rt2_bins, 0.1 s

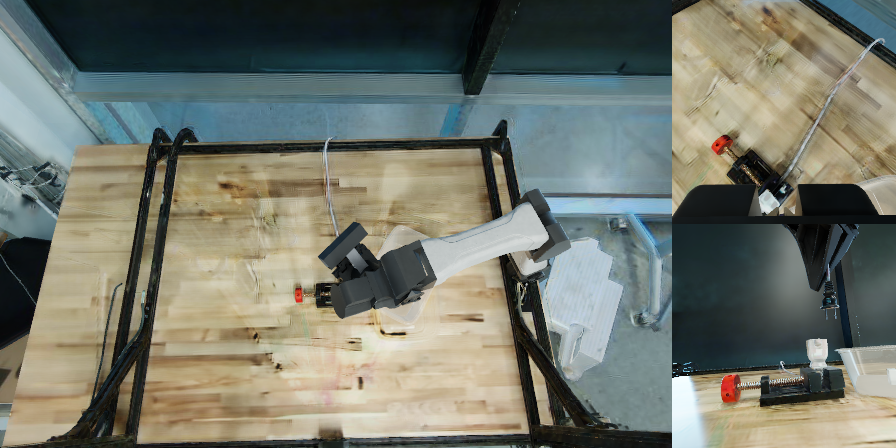R 406 51 163, 41 -52 -75, -72 -69 8, 3. Camera 450 305 1041, -1 -39 -92, -100 2 0

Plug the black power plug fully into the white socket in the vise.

0 128 128 128 128 127 129 255
